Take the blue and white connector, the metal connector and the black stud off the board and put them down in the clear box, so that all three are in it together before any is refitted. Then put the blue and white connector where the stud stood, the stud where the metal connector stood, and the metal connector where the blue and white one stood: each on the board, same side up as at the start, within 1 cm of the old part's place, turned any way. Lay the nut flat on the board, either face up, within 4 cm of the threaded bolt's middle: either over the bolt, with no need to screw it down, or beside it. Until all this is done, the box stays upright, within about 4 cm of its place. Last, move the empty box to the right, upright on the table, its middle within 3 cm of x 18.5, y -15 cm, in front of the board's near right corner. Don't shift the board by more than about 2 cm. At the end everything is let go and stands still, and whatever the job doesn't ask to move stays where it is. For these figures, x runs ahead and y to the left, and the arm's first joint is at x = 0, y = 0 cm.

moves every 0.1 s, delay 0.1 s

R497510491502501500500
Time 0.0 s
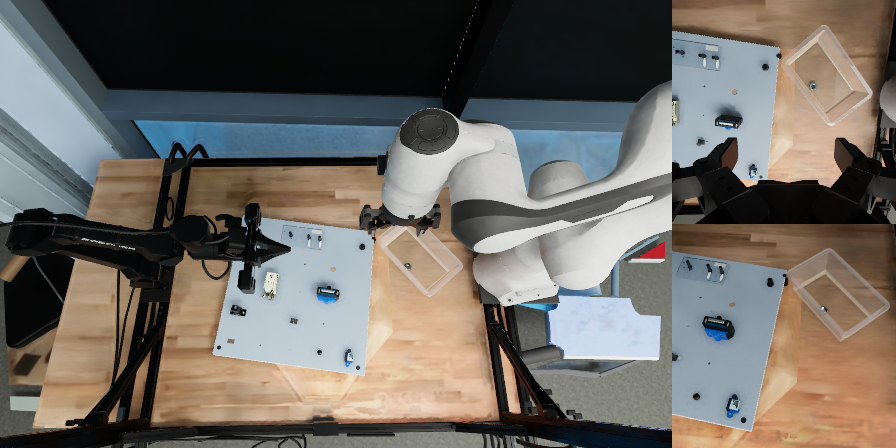C566 R527686329502600499600498498085e644601327

R493520481504502500500
R490527474505502499500
R489526475504502499500
R490522479504502500494
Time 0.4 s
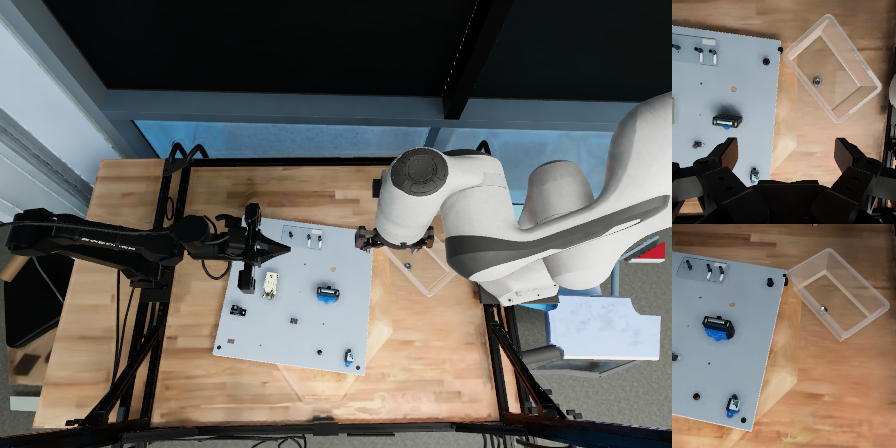C566 R525694322503600504600497495085e638598326

R491523477505502500494
R491524476505502500491
R490525477505502500495
R489523478505502500491
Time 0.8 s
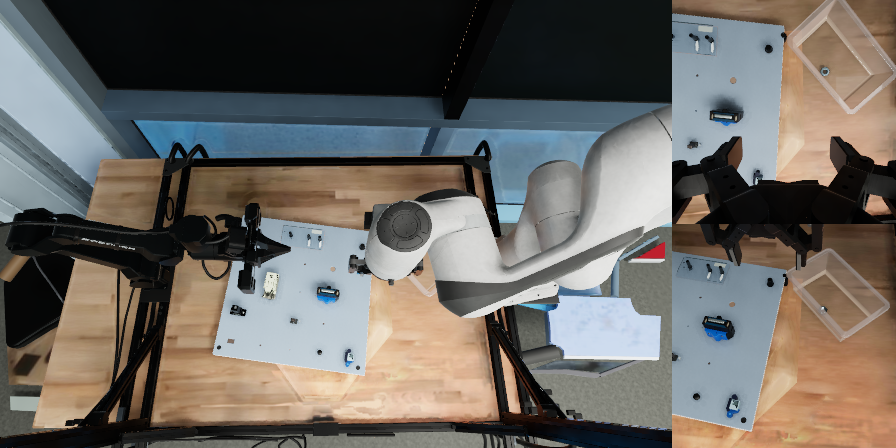C566 R522703314504599510600497493078e629595324

R490523478505502500494
R490523478505502500490
R490524479505502500494
R489524478505502500491
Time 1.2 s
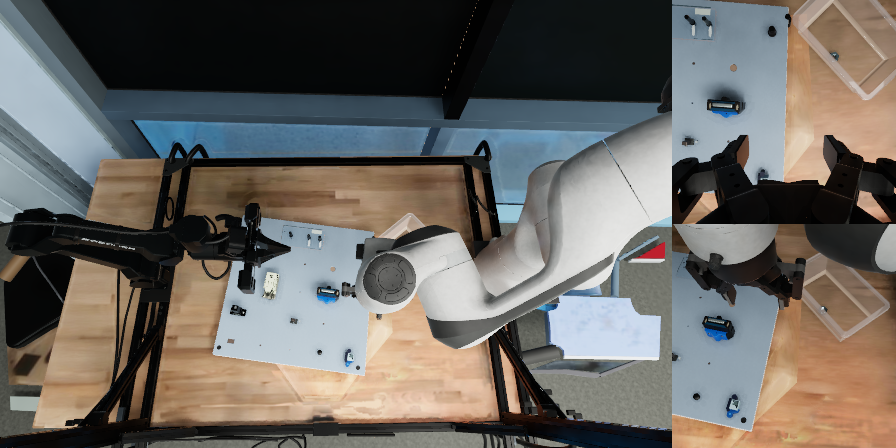C566 R517714304505598517599497489065e614593321

R489524477504502500495
R489524478505502500490
R490523478505502500494
R489523477505502500490
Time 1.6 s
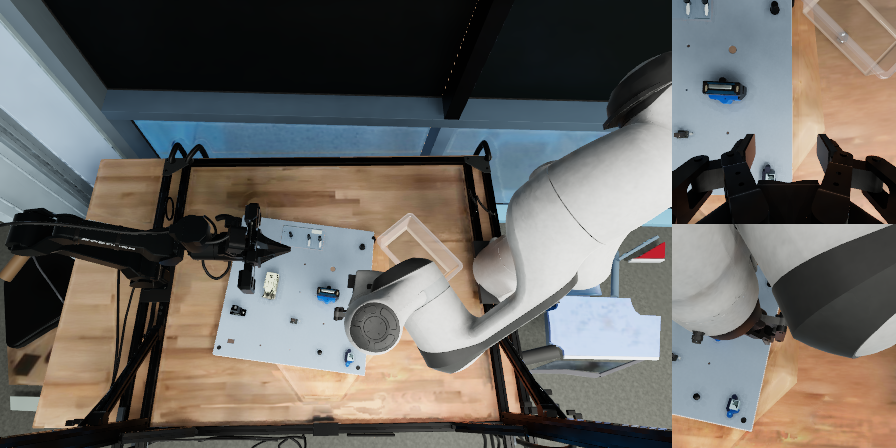C566 R514723296506597522599497487056e600593320

R489524477505503500495
R490524478505502500489
R491523478505502500494
R494513486503501501495
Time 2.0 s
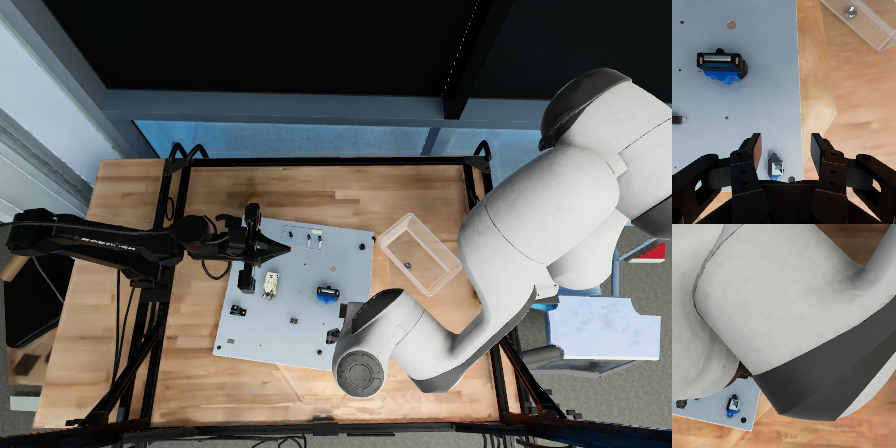C566 R509734286507595529599498483043e581597318

R494511489503501501500
R494510490503501501500
R494514487503501500500
R495512490
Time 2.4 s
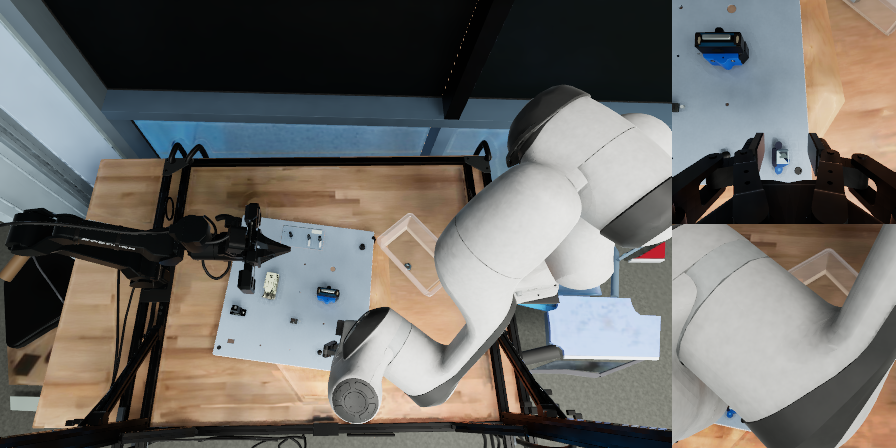C566 R507739280507594533598499481040e573601317

R495507494502501500500
R497505494
R497506493
R497506495501500500500
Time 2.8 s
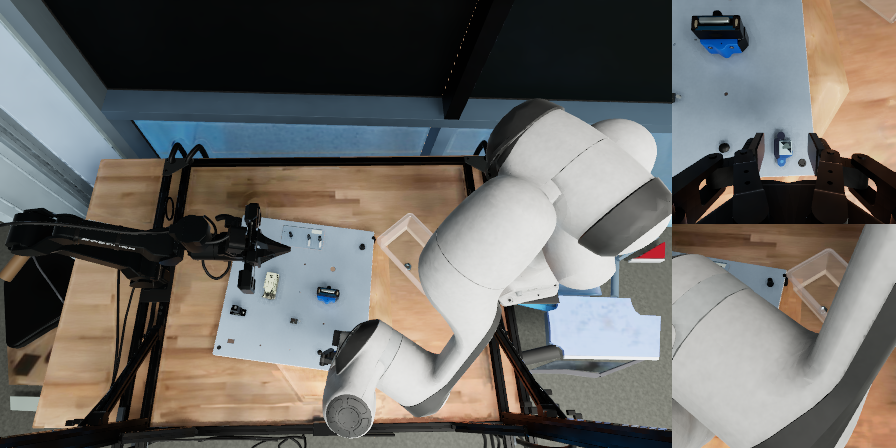C566 R506742278508593535598499480040e568604315

R497505496
R497505495502501500500
R498505496
R498503498
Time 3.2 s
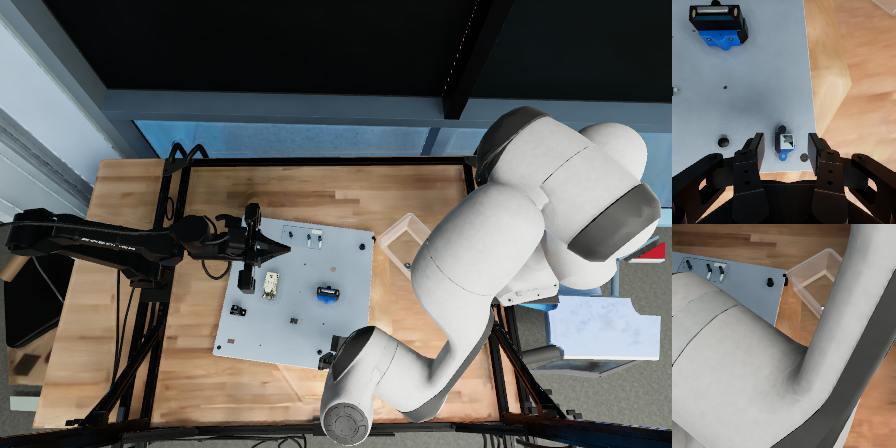C566 R505744276508593536598499480040e565606314

hold
hold
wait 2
R500508499
R500515499
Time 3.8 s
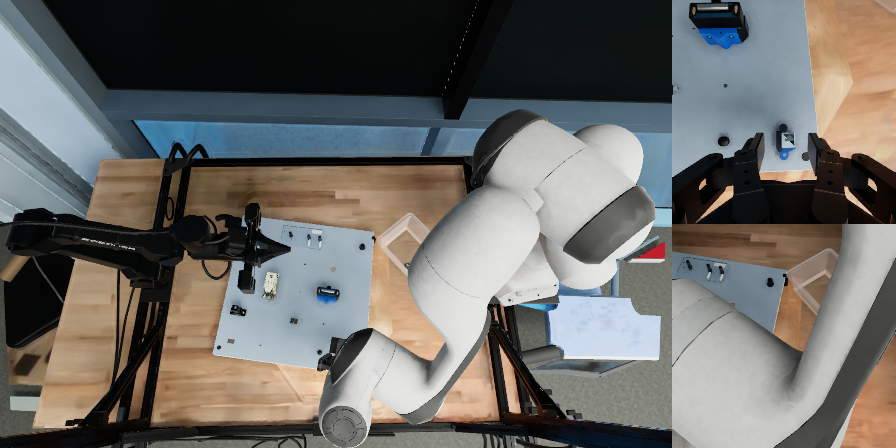C566 R505745275508593537598499479040e563607314

R500519498
R498514499
R498507499
R499506499
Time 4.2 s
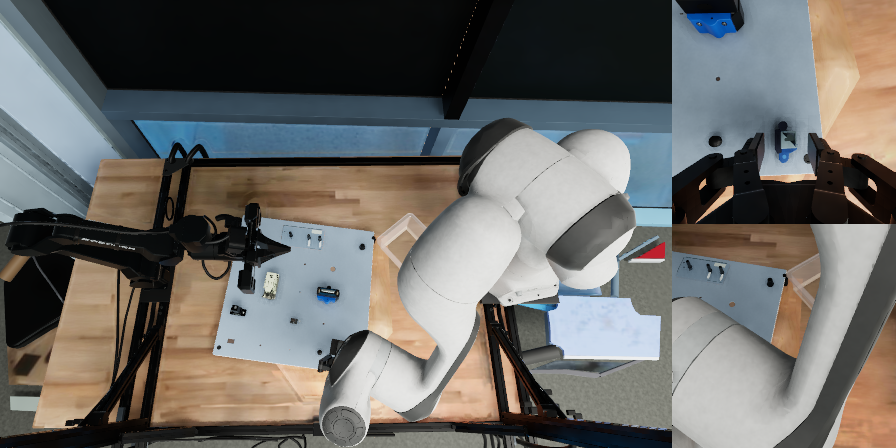C566 R505751275508593537598499479040e560610313

R500508499
R500509499
R499508500
R499507500
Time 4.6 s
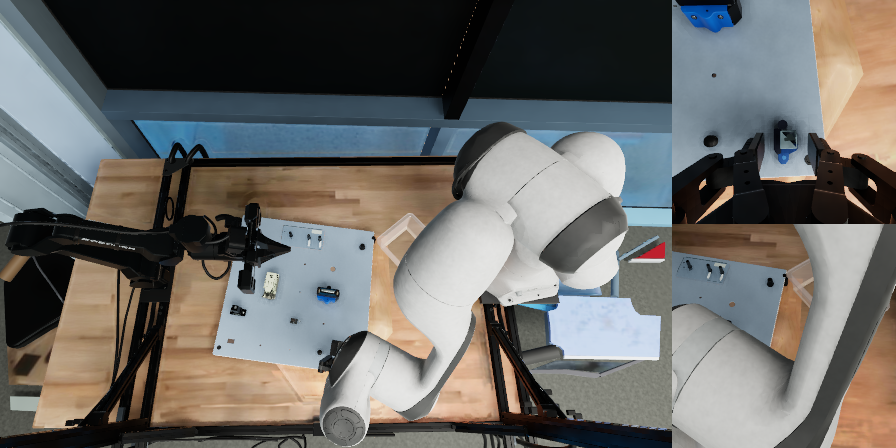C566 R505753275508593537598499479040e559611312

R499505499
R500502499
R500500499500500500460
R500500500500500500460
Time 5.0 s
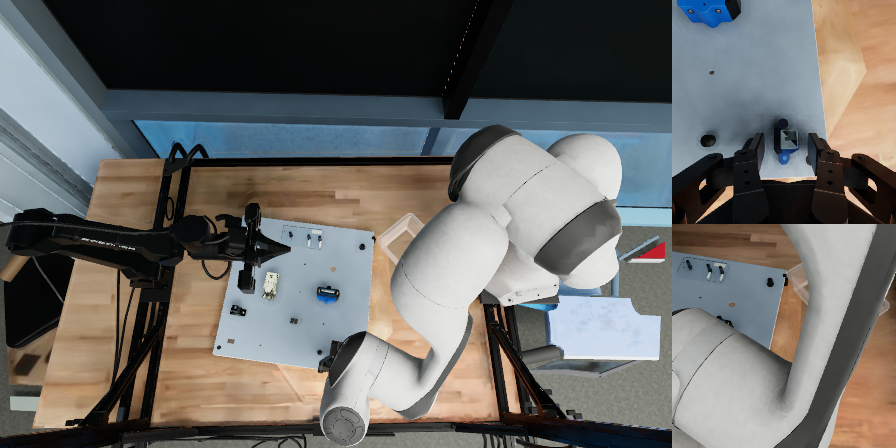C566 R505755275508593537598499480039e557612312

R500500500500500500464
R500500500500500500473
R499500500500500500478
R499500500500500500478
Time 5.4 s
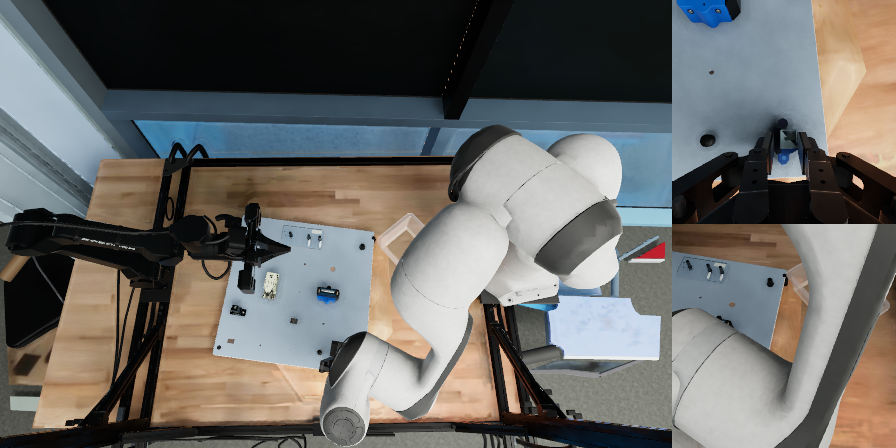C566 R505755275508593537598499480023e558611312

R499492500500500500478
R499483500
R508476510499504501490
R518476521499508501490
R527486529498509500490
R525491526498509500490
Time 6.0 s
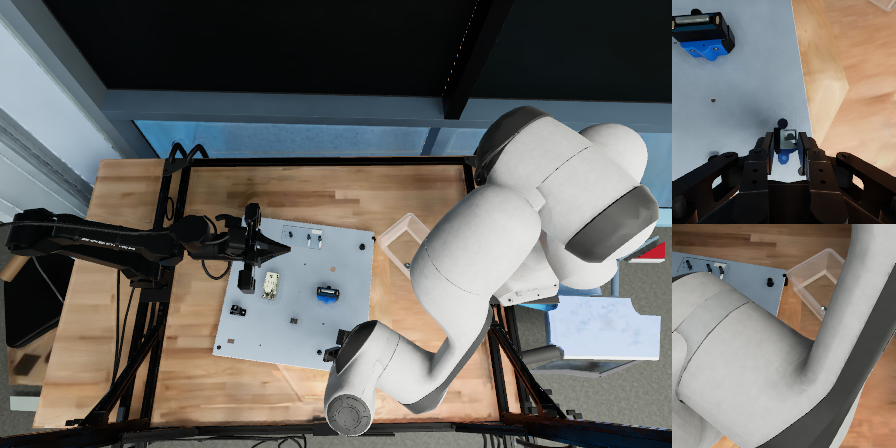C566 R507747279509593536596501474023e565606314

R524493525498510500490
R524492525499510500490
R524492526498509500490
R524492526499509500490
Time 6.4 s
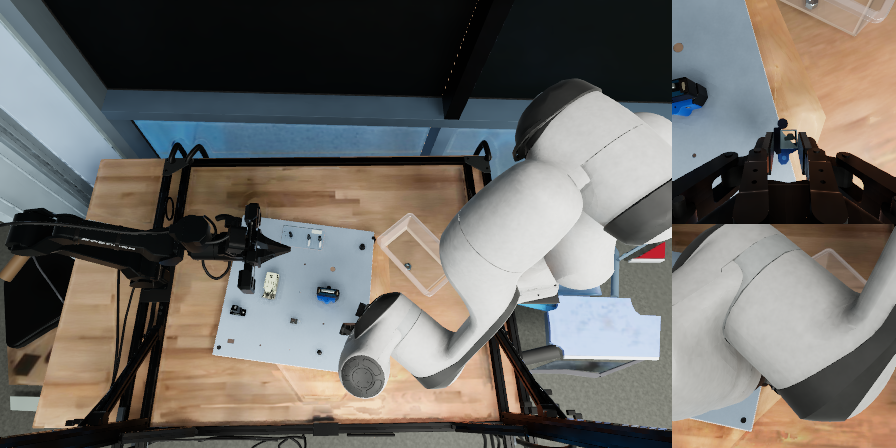C566 R519744291514593532591500458023e577599318

R524493526499509500490
R524493526499509500490
R523493526498509500490
R523493527499509500490
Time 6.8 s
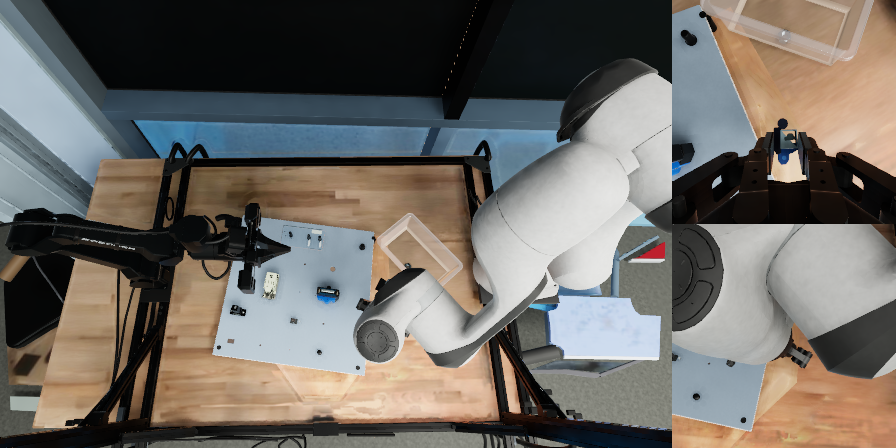C566 R528740302519594529584500446023e589595320

R524494526499509500490
R524495526499509499490
R524497527499510499490
R523498527500510499490
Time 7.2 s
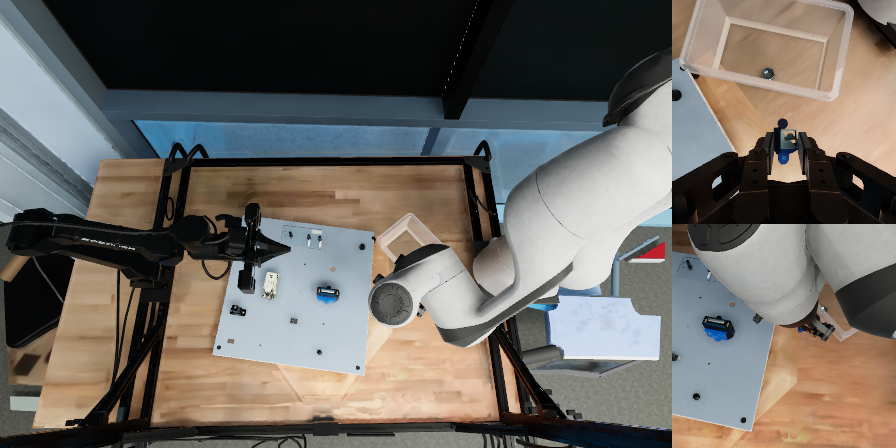C566 R538738312523594526576499435023e602593321

R524501527500509499490
R524503527500509500490
R523508527500509499490
R521513525500509499490
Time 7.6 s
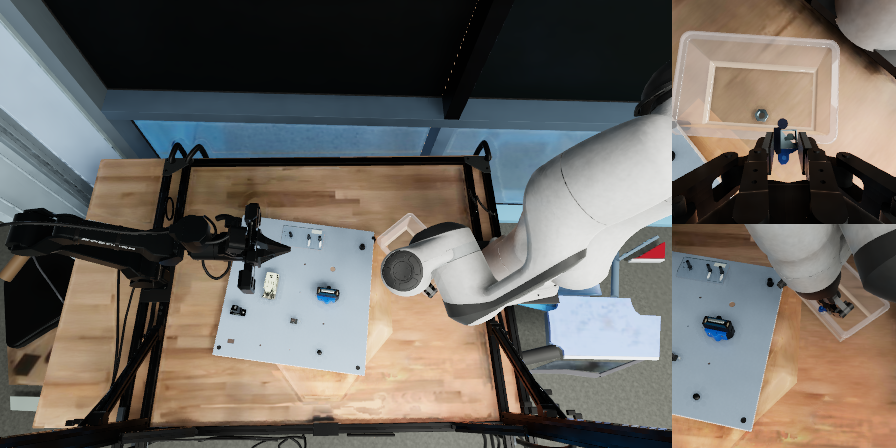C566 R548739323528593523565499424023e610593322

R518520522500509499490
R515524520501508500490
R512529514501507499490
R507527509501506500490
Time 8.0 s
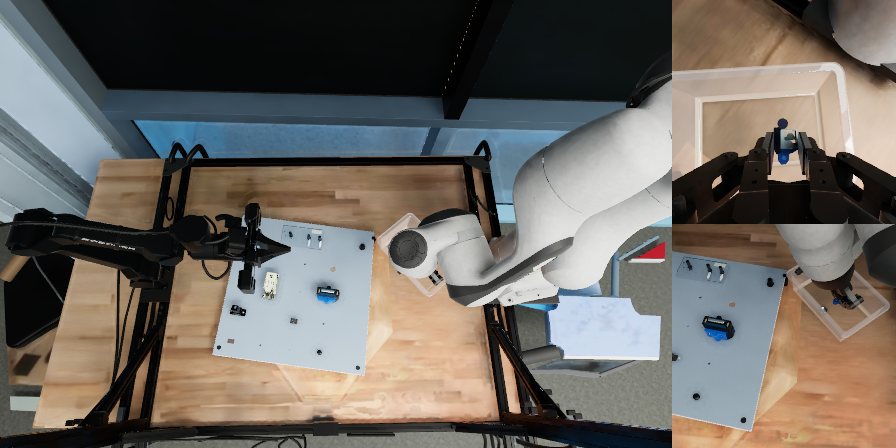C566 R556747332532593519555499416023e605593323

R503522506500504500490
R501517504500503500490
R501514502501503500490
R500513501
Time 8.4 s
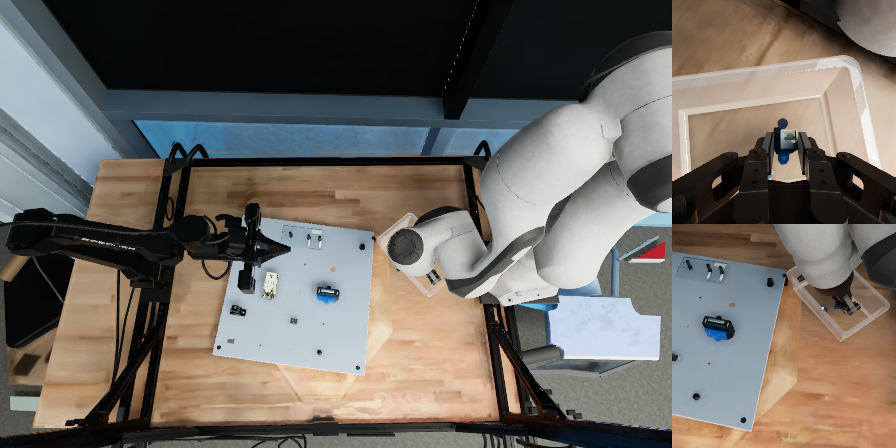C566 R558755334533593518549499413023e591594327

R501511501500502500490
R500508502
R500507500
R500507500
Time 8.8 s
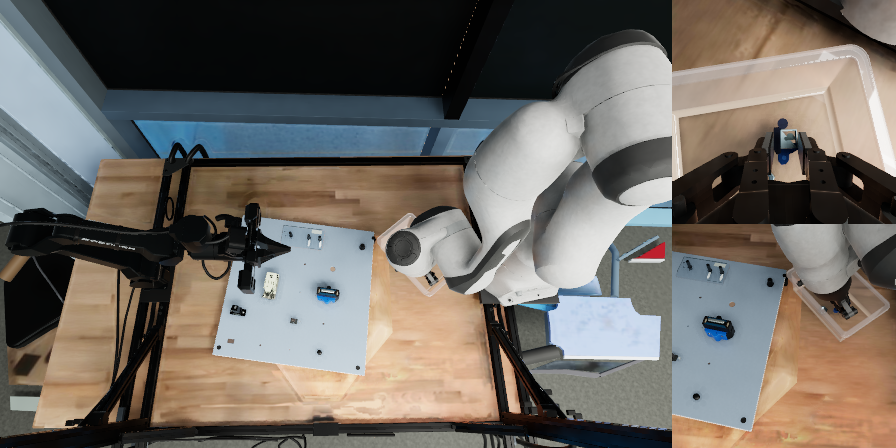C566 R558759334534593517547499412023e584596330

R500508500
R500508500
R500505500
hold
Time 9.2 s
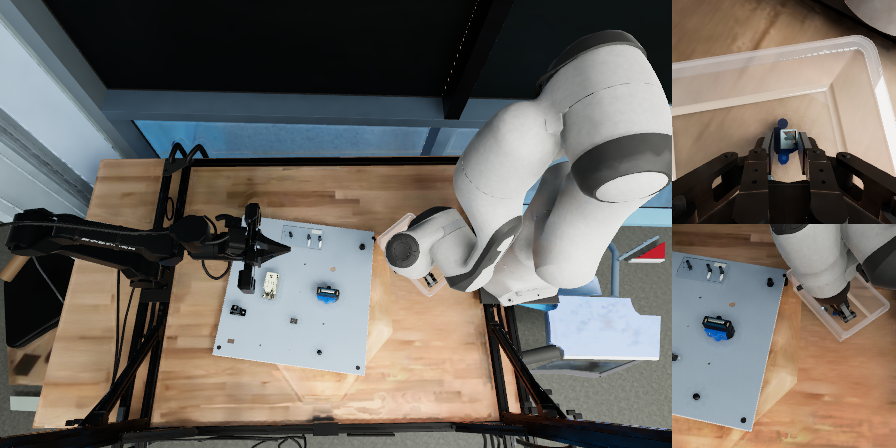C566 R558762334534593517547499412023e580597332

R500500500500500500515
R500500500500500500515
R500500500500500500515
R500500500500500500508
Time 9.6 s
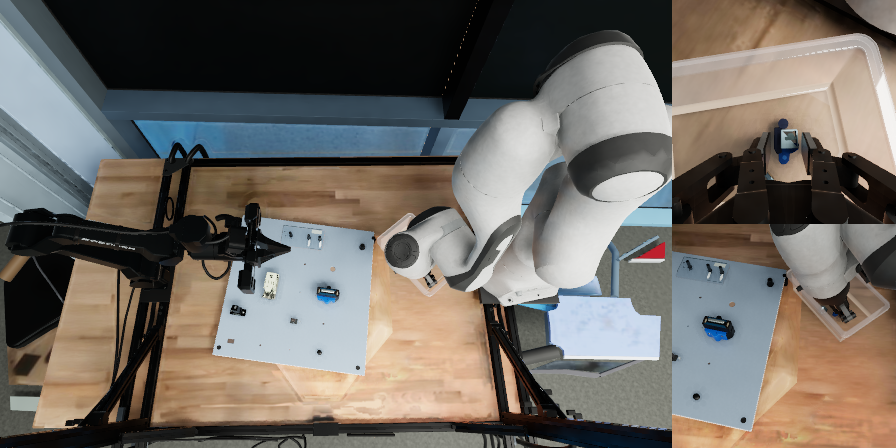C566 R558762334534593517547499412034e579598332

hold
hold
R500489500
R500478500
R496463498500496501500
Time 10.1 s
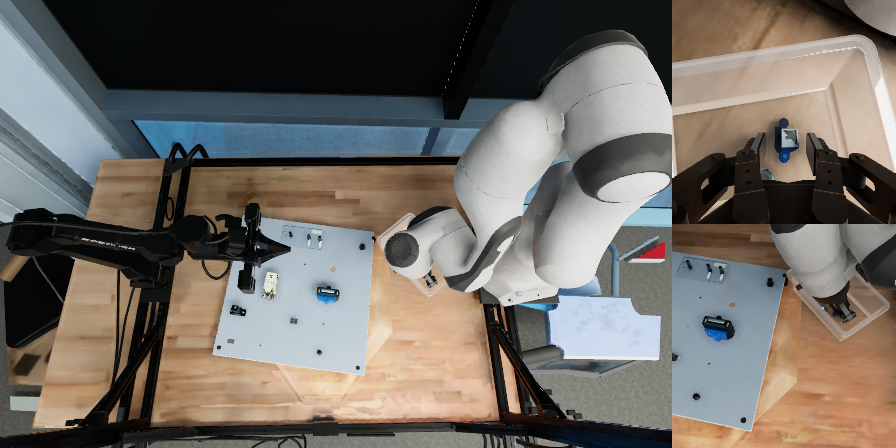C566 R558760334534593517547499412038e584597331

R493456495499493501500
R482460488497491501500
R473466485497490500500
R468480484497492500500
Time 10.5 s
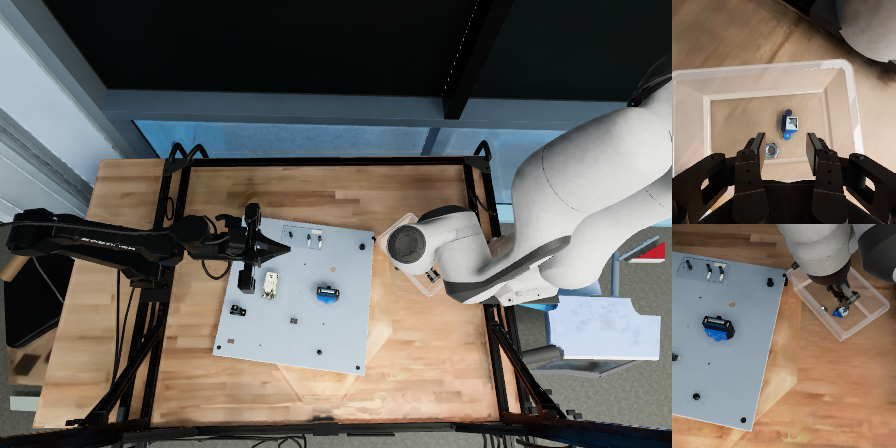C566 R552744332529594519557499418038e606593322

R470487485498493500500
R471494485498492500500
R470496484498491500500
R468498485498492500500
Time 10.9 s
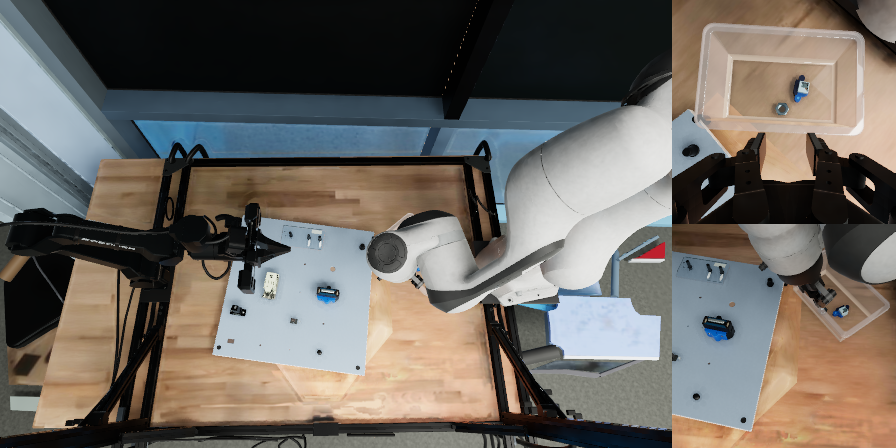C566 R538738326525595520567498426038e604593322

R468499486498492500500
R469501485499492500495
R468501484499492501495
R469503485499492501500
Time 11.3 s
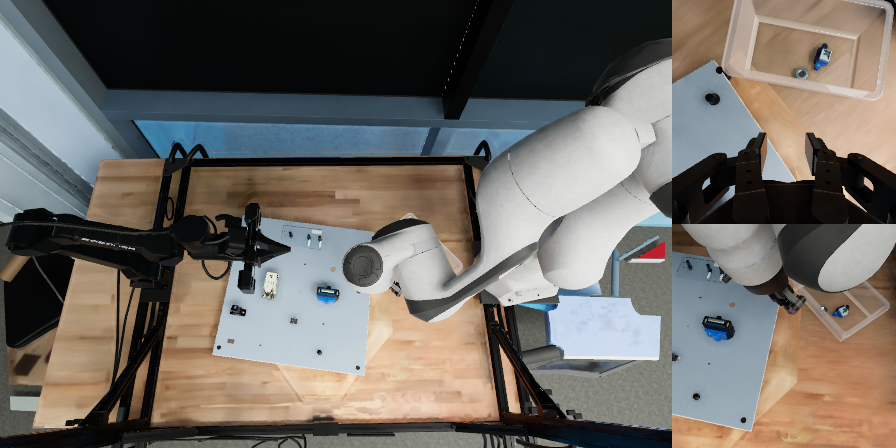C566 R526738322522595520574497433036e595594323

R468503486499491501500
R468505486499491500500
R468505484499492500500
R468505485499492500500
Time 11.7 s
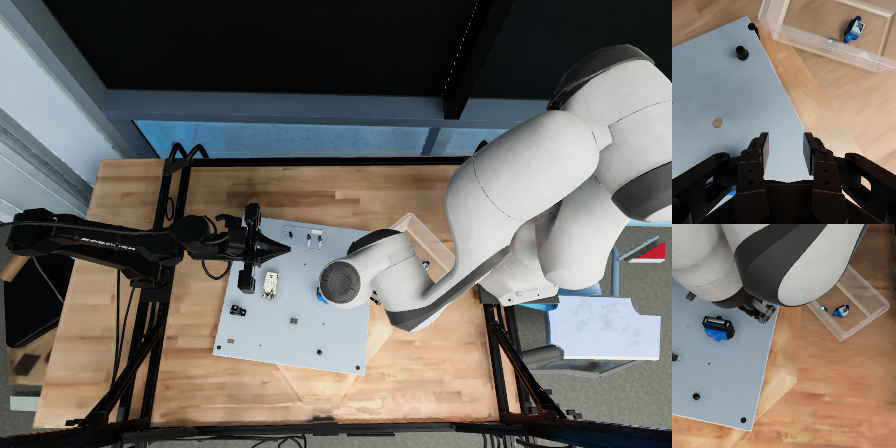C566 R511739315517596522583497444032e583596325

R468504485500492500500
R468504486500492500500
R468504485500491500500
R468504486499491501495
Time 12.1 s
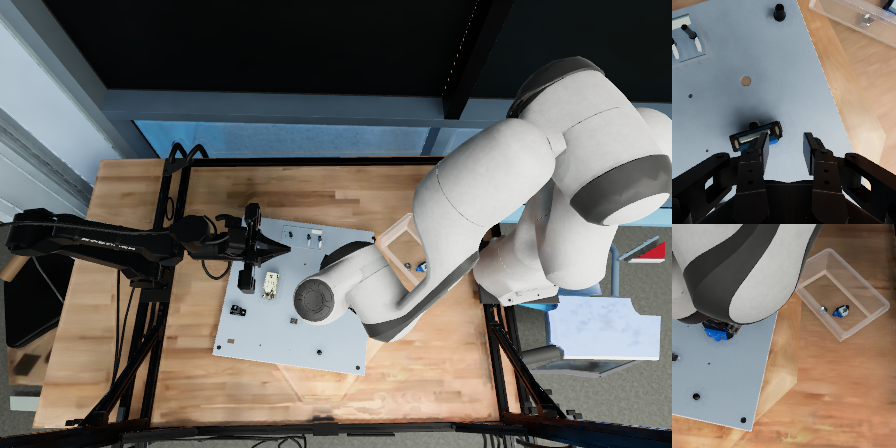C566 R499740310514596523589498454032e573600325

R469504486500492501495
R468505485500492500500
R470505486500492500500
R480503492500495500500
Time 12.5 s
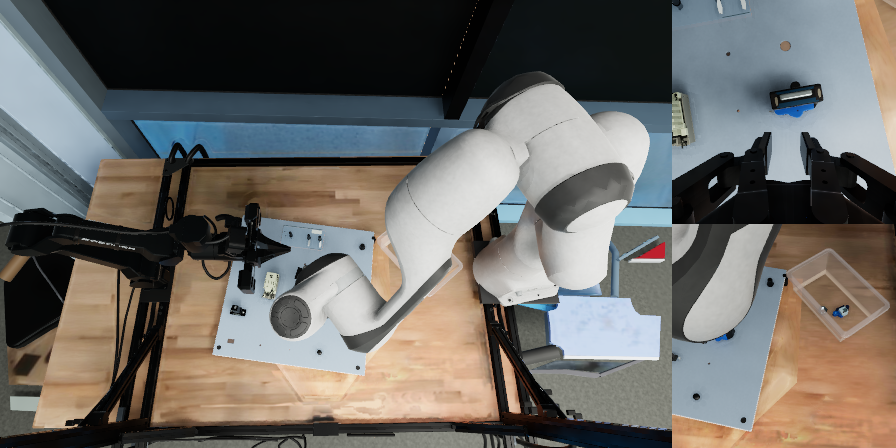C566 R484742304509597524594499467028e564606325

R486502495501496500500
R486502493501496500500
R483503491500496500500
R487503494500497499500
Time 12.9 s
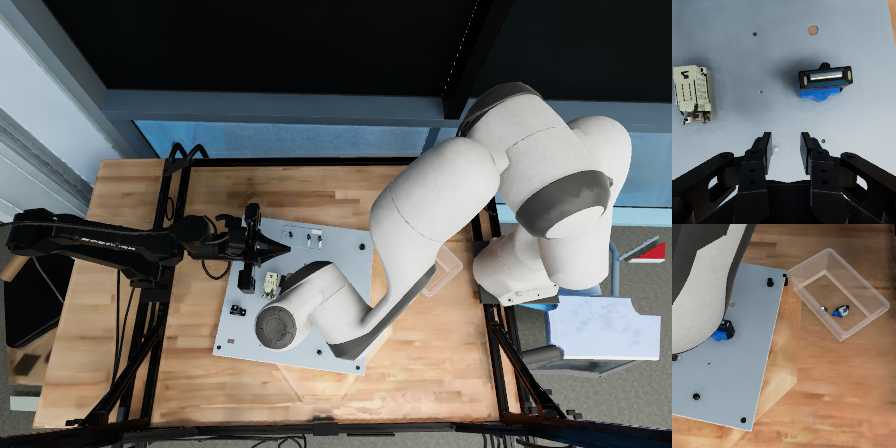C566 R477743301507597525596500473028e559609324

R492501498500498500500
R494501496500498500500
R494502496500497500500
R493503496
